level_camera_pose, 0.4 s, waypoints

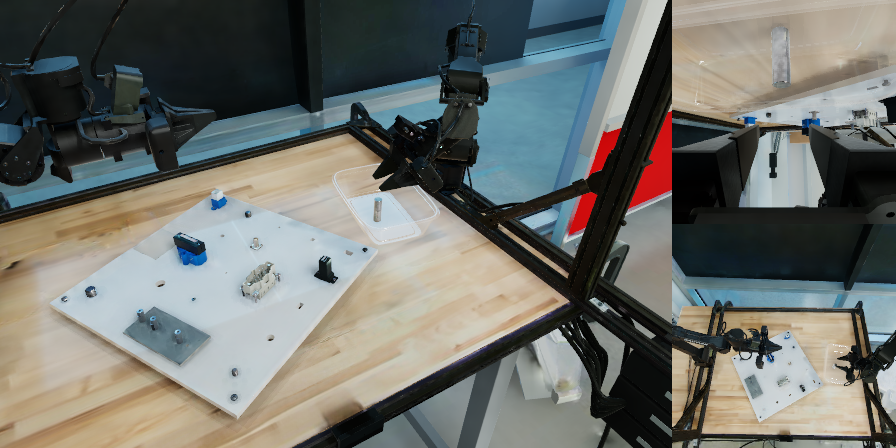R 86 492 809, -79 59 -18, 20 -2 -98, 40. Camera 588, 0 59 81, 100 0 0
R521623452421559482520498402040

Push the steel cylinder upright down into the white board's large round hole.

R521625452419559504493498400039
